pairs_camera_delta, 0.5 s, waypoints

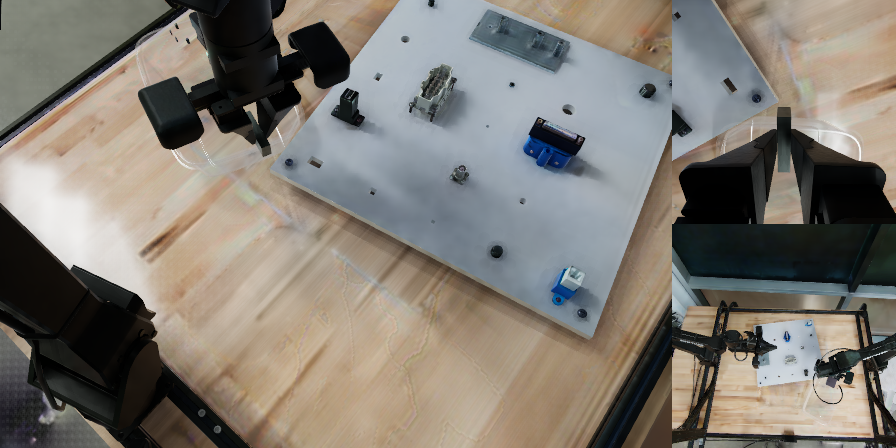R -81 -94 556, -2 45 89, -88 42 -23, 10. Camera 551, 1 -46 -89

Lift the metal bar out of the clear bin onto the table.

position x=+44 y=+107 z=-12 rotation rx=-0.1 ry=+4.1 rz=+7.4 grip=-10
